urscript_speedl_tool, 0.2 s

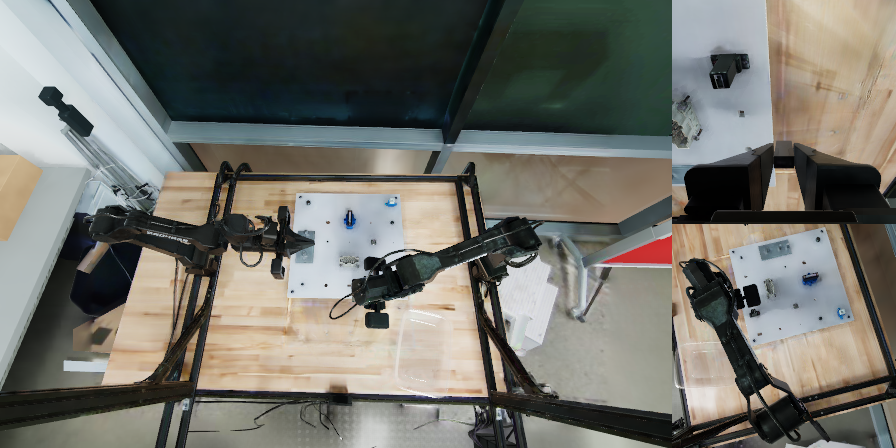R 66 890 185, -38 92 0, -2 0 -100, 16. Camera 1015, -2 91 42, 100 2 0

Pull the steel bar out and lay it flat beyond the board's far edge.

speedl(in_tool([-0.103, 0.042, 0.076, 0.03, -0.69, -0.05]), a=5)
rq_move(255)
